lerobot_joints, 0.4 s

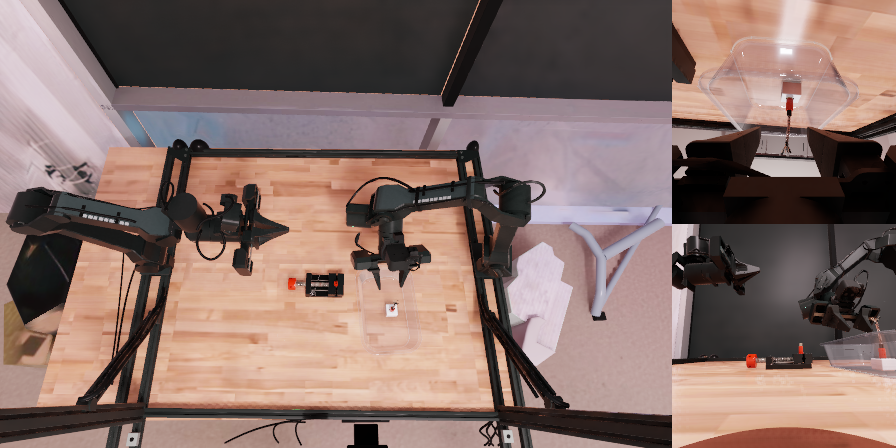R joints -11 106 70 -70 -45 -116, 290 68 89, -6 73 -68, -99 -13 -4, 51. Camera 464 319 1017, -4 -41 -91, -100 0 4
{"j1.pos": -11.0, "j2.pos": 105.9, "j3.pos": 69.6, "j4.pos": -70.2, "j5.pos": -45.2, "j6.pos": -116.4, "grip.pos": 64}

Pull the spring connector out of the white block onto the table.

{"j1.pos": -8.6, "j2.pos": 108.9, "j3.pos": 72.1, "j4.pos": -72.4, "j5.pos": -42.9, "j6.pos": -118.7, "grip.pos": 58}
